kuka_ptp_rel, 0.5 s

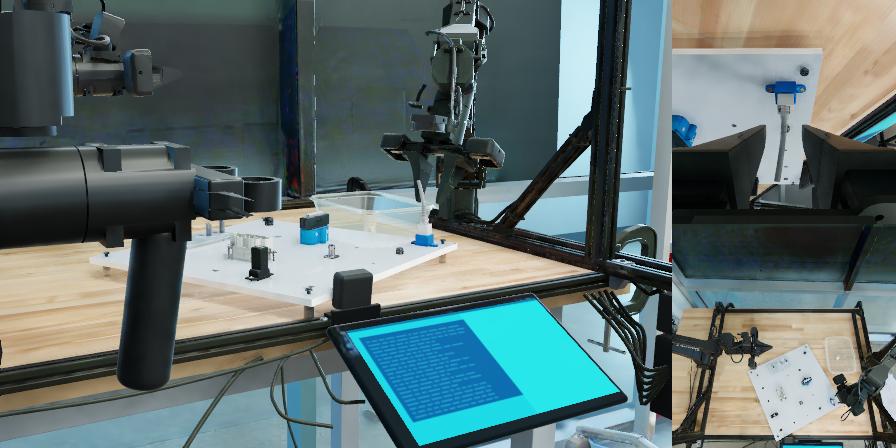R joints 48 74 47 -39 10 20, 213 196 103, 40 19 -90, -44 90 -1, 29. Camera 909 1125 266, -49 -85 -18, -87 50 1

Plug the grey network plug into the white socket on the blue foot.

PTP_REL {A1 2.90, A2 -5.92, A3 7.00, A4 -13.44, A5 1.18, A6 2.69}
GRIP(29.6)
